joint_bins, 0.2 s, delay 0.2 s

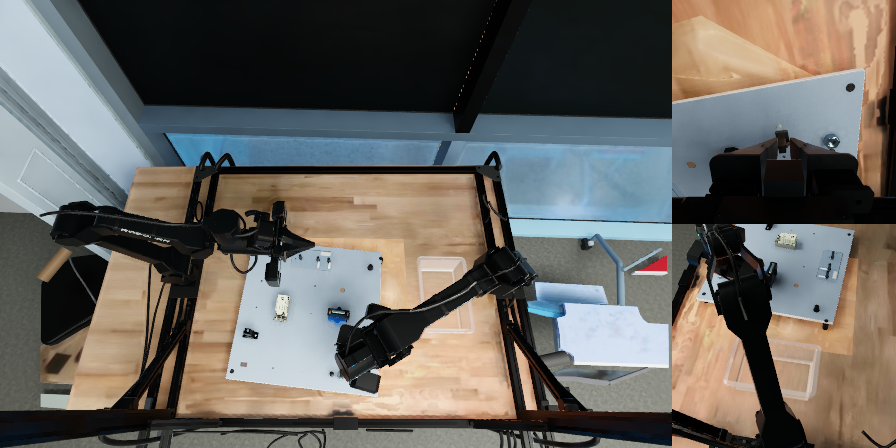R joints 30 125 109 -65 8 43, 407 209 93, 19 -5 -98, 24 97 0, 11. Camera 469 334 1036, 1 -44 -90, -100 -2 -1

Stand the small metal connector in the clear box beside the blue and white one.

124 105 96 138 126 120 0
